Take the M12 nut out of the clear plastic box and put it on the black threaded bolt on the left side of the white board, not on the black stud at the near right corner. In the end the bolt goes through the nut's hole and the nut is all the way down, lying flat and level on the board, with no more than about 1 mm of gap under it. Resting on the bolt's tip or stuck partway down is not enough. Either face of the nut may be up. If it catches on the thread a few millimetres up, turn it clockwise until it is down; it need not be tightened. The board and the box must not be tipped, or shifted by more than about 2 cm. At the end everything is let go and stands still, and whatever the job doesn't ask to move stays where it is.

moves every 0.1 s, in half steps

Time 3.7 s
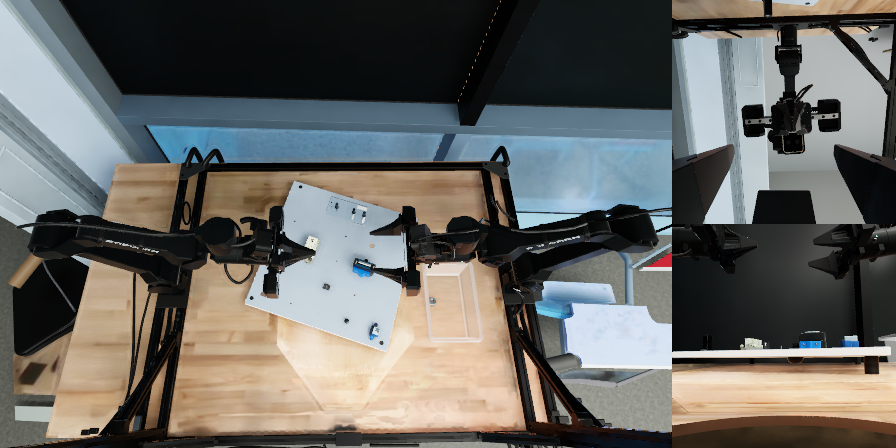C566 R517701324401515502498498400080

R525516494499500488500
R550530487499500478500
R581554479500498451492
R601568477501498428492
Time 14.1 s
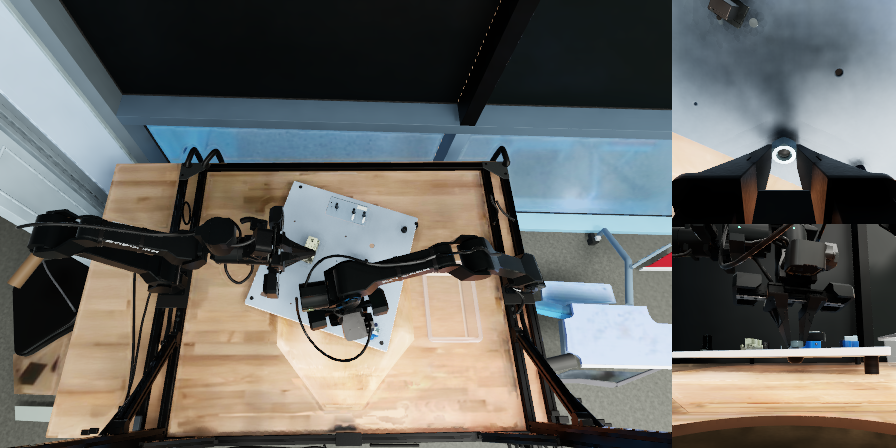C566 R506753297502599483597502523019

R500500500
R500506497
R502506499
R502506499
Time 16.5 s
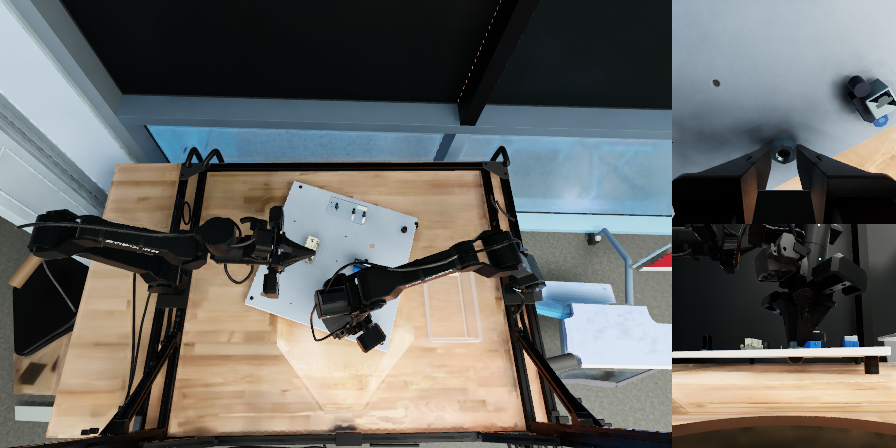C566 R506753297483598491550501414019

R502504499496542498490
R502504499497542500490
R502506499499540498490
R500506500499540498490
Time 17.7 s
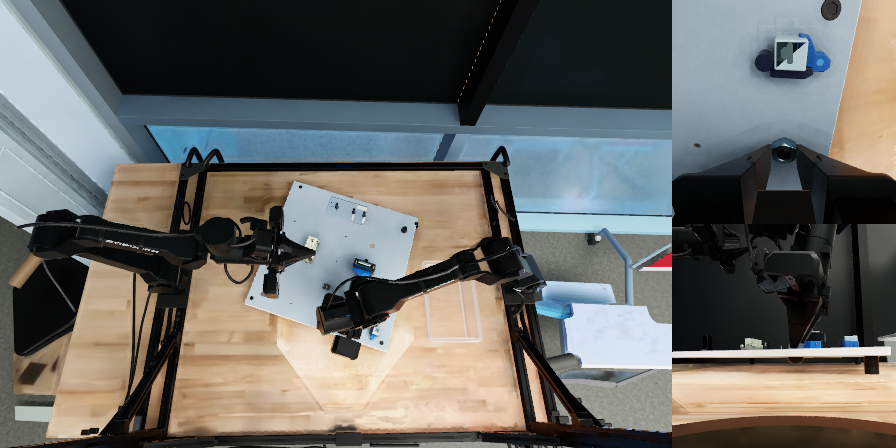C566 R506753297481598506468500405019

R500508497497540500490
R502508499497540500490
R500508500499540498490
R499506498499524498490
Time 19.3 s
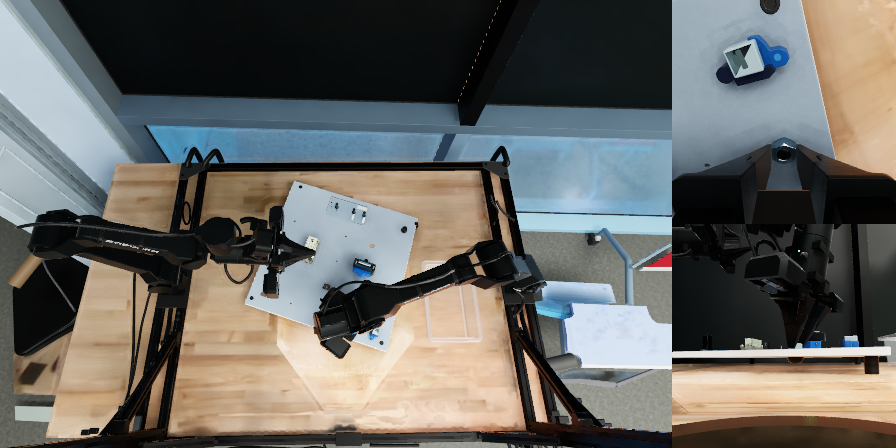C566 R506753297484598510442499418019

R502502499500500500514
R500502500500500500512
hold
hold
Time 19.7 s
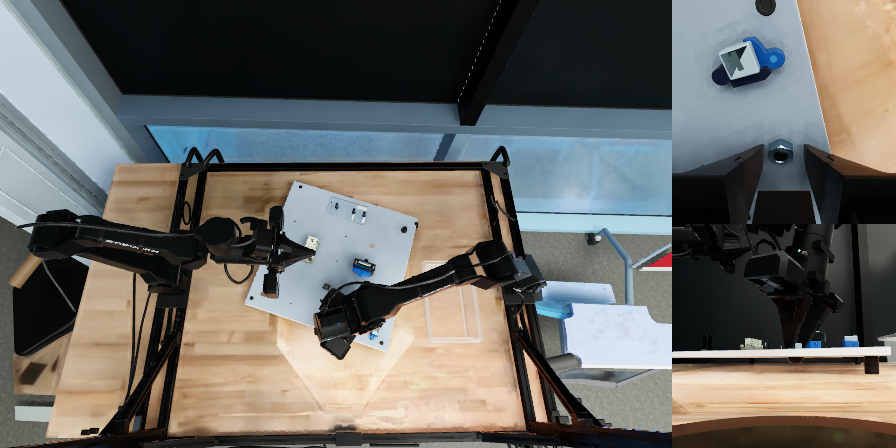C566 R506754296484598509443498418031

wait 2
R501486502500500500509
R501474502500500500509
R500458500500500500505
R502446499
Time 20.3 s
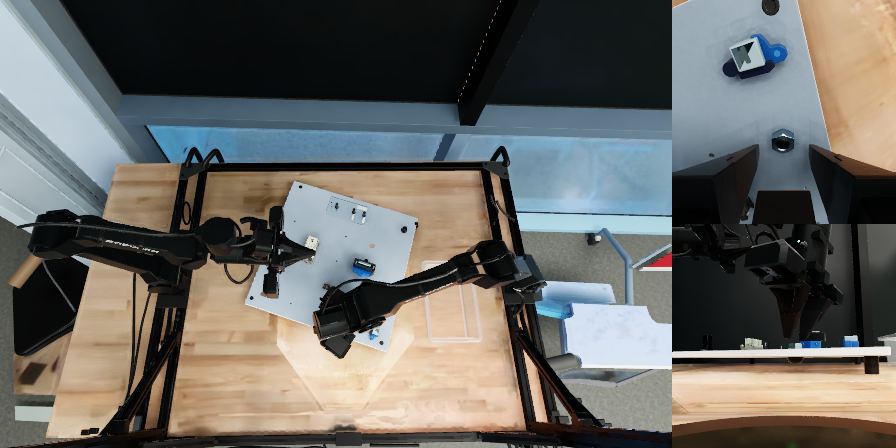C566 R507749297485598510442500418039

R523442505
R540444508
R547450511
R550456511
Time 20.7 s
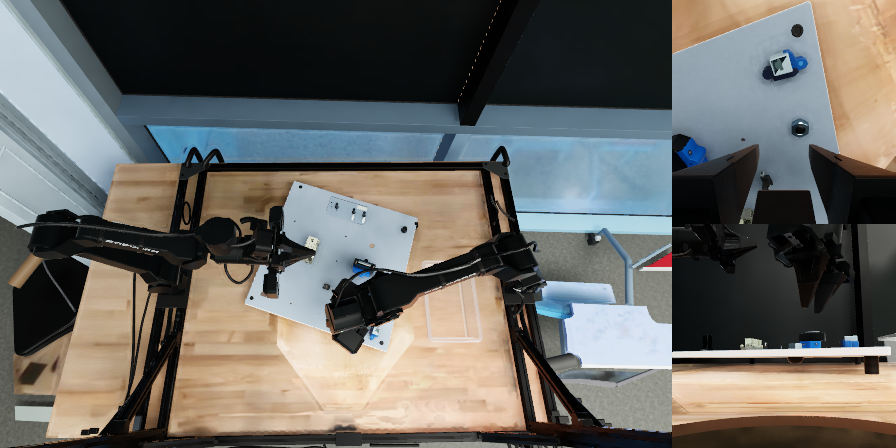C566 R514738298485598510443499418039

R536470509
R520482508
R507492503
R502496499
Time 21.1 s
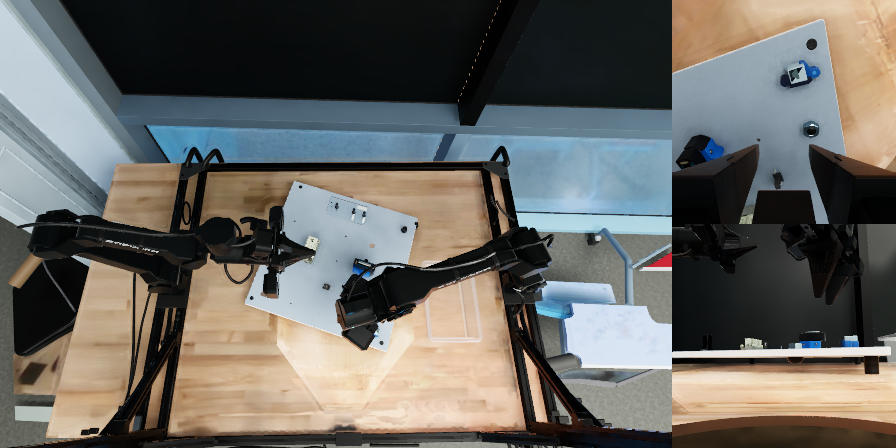C566 R518735299485598510443499418039

hold
hold
R498496501
R498496501
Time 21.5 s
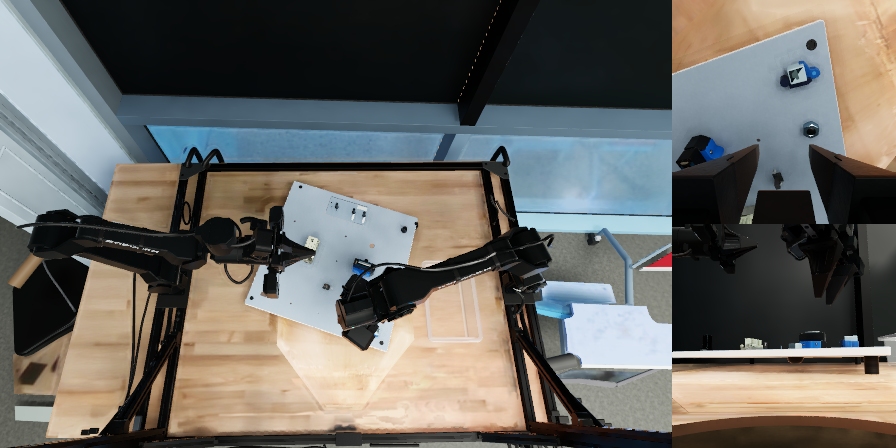C566 R518735299485598510443499418039

hold
hold
hold
hold
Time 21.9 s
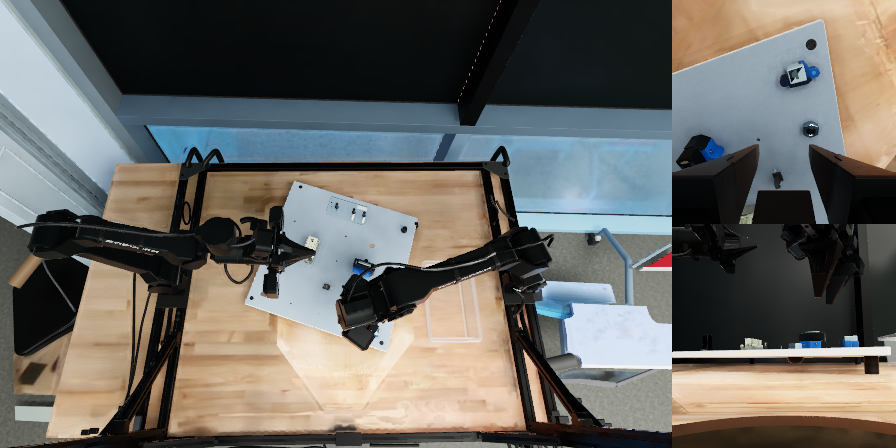C566 R518735299485598510443499418039

hold
hold
hold
hold
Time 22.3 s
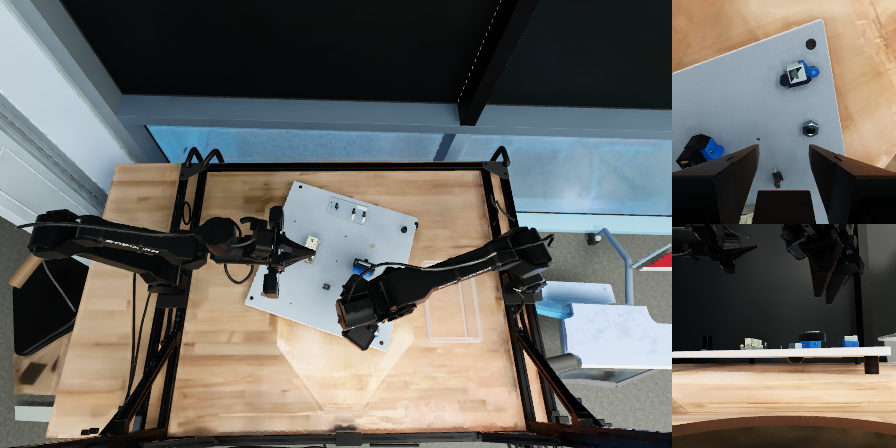C566 R518735299485598510443499418039

done
